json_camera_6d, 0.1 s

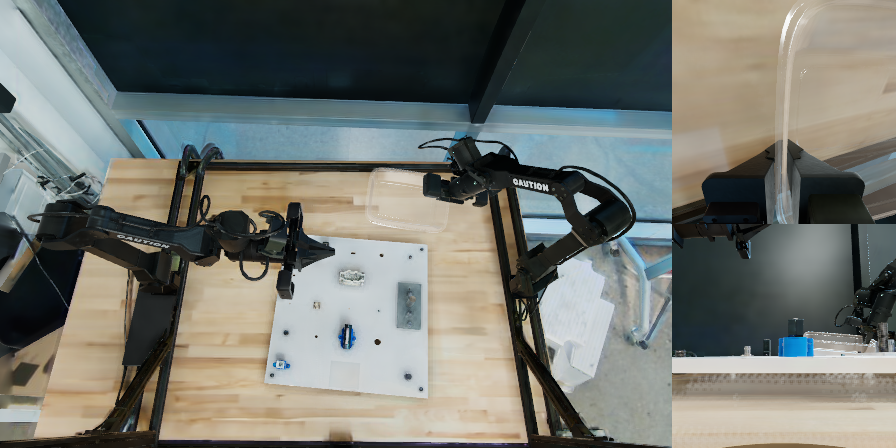R 289 -73 1148, -33 19 92, -94 -15 -31, 1. Camera 1059, 1 -42 -91
{"arm": {"position": [0.289, -0.073, 1.148], "rotation": [-0.078, 0.970, -0.231, -0.939, -0.149, -0.309], "gripper": 0.001}}

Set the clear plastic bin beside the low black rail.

{"arm": {"position": [0.289, -0.071, 1.151], "rotation": [-0.075, 0.970, -0.232, -0.939, -0.147, -0.310], "gripper": 0.000}}
